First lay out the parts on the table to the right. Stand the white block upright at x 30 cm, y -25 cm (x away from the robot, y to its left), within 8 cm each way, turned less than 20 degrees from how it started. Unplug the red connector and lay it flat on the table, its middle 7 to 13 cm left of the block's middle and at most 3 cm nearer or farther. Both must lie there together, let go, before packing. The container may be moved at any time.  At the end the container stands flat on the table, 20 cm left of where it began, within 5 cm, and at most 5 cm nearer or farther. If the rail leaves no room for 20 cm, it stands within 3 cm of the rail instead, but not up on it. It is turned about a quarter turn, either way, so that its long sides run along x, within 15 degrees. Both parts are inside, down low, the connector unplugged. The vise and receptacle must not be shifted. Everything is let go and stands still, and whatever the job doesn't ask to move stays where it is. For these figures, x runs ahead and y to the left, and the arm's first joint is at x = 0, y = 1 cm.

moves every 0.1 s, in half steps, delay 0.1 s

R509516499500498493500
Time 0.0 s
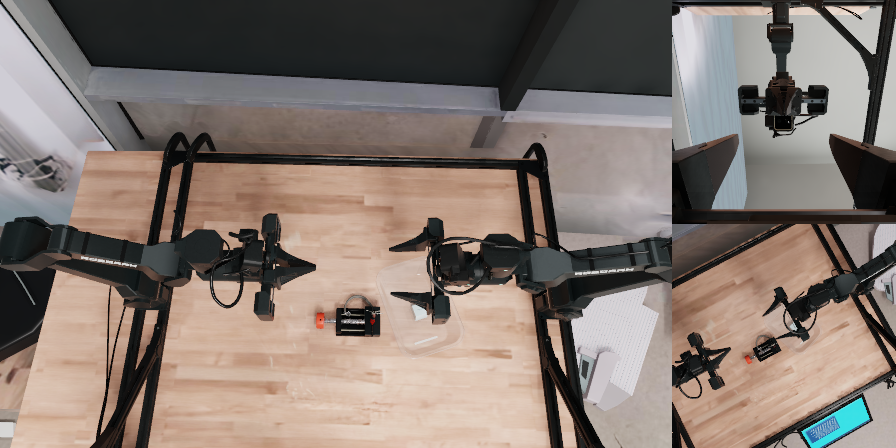C568 R527716314401510501499499400080

R517532497501494486500
R526556497501490478495
R534568494501488474495
R528552496501490478500
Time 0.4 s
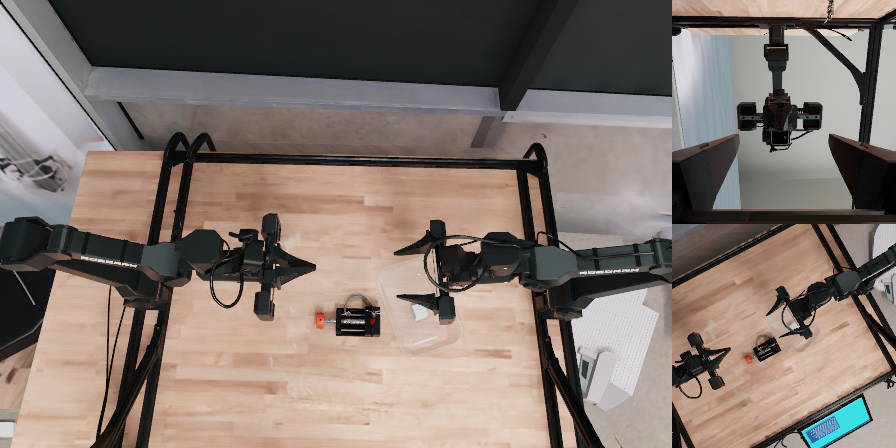C568 R532725314403523496504500400076

R526552497501492478500
R530560496504490475500
R530556496502490476500
R530556496503490477492
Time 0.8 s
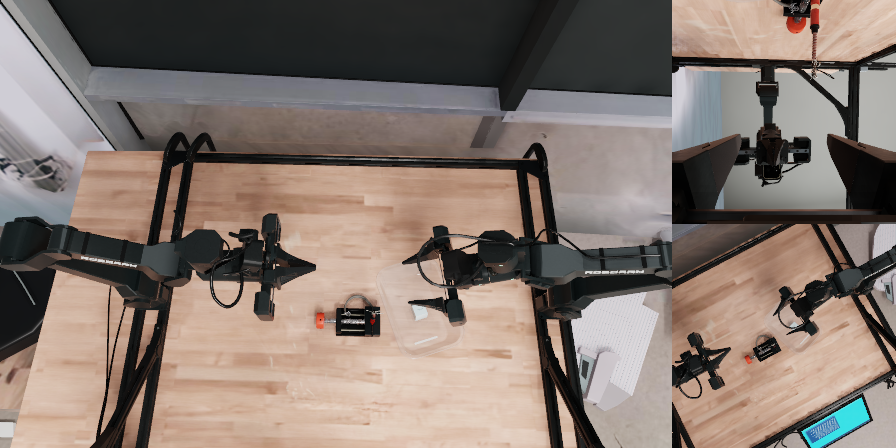C568 R538735313408538490511500401076

R533562497504490475492
R530556496503490477495
R530556496505490476500
R532560495505490476500
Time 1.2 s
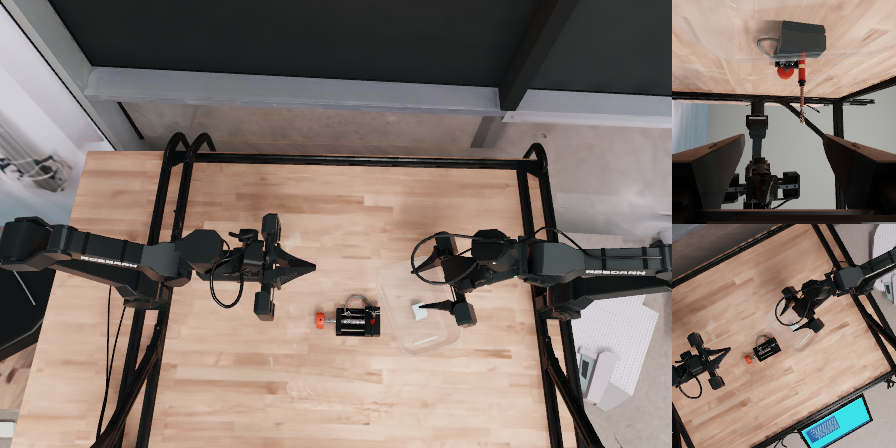C568 R544746313416552485517500401069

R530556496505490476500
R524548498505492481493
R520540498504494484493
R519536496504494486500
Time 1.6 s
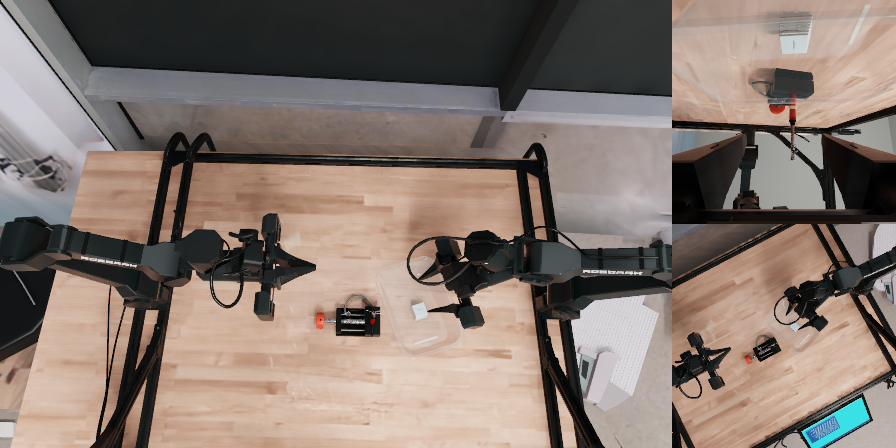C568 R549755312425564483523501403063

R515528498502494487500
R512524497501496490500
R509516499501498495500
R508514498501498495500
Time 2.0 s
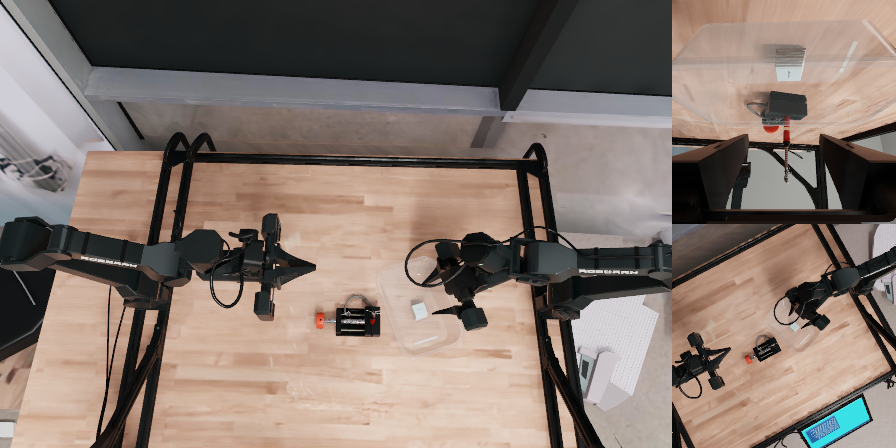C568 R552760312430568481526500403062

R507514500
R507514500501498495500
R507514500501498495500
R506512499501498495500
